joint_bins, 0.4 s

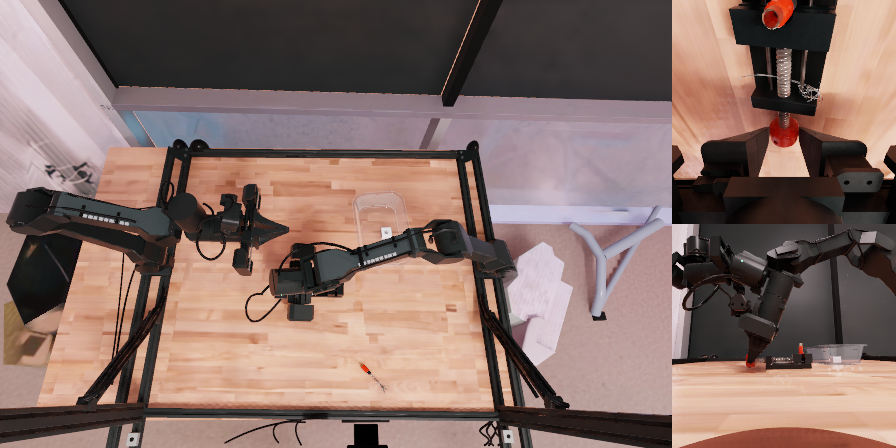R joints 10 135 109 -44 14 7, 532 52 28, 37 -19 -91, 2 98 -19, 32. Camera 464 319 1017, -4 -41 -91, -100 0 4

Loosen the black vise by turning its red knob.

107 121 115 141 66 131 38
